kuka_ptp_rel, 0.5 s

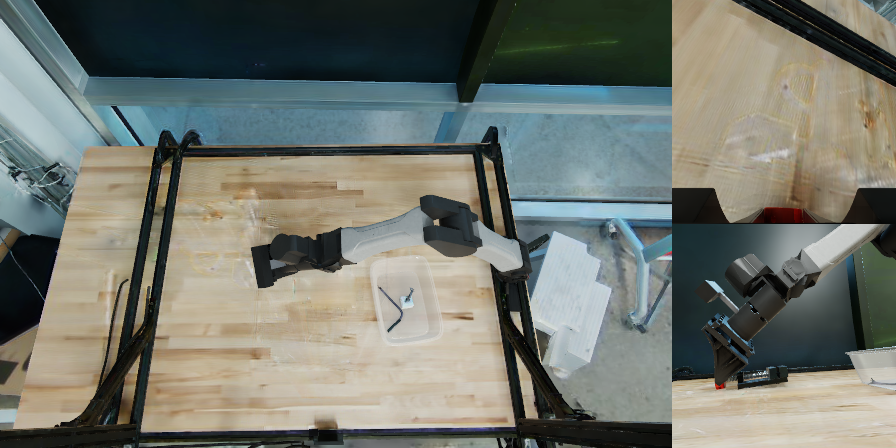R joints 1 135 99 -4 8 -24, 600 -33 27, 76 -13 -63, 17 -90 39, 31. Camera 445 322 1072, -1 -40 -92, -100 1 0

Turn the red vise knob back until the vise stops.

PTP_REL {A1 5.23, A2 2.68, A3 -6.35, A4 16.34, A5 16.09, A6 -14.56}
GRIP(17.8)
